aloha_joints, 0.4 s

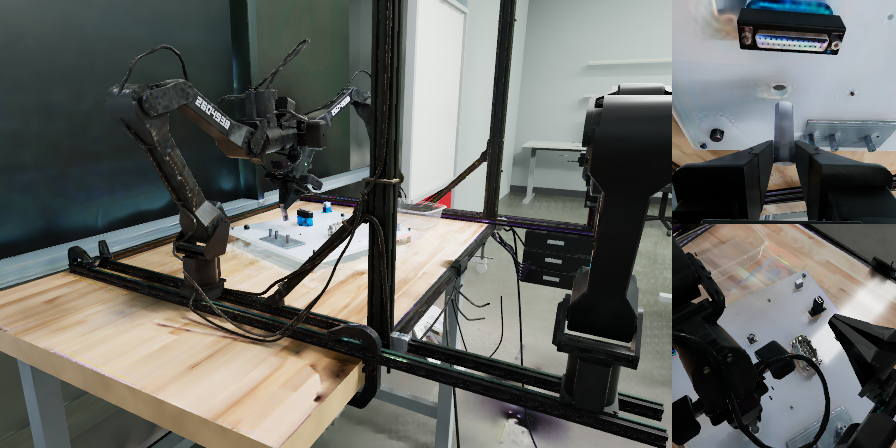R joints -12 118 88 -30 -1 3, 496 -104 99, 50 -9 -86, 24 97 4, 16. Camera 1508 627 375, -84 -47 -26, -49 87 0
[-0.215, 2.053, 1.540, -0.521, -0.024, 0.046, 0.20]

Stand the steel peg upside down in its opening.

[-0.207, 2.075, 1.509, -0.465, 0.005, 0.008, 0.00]
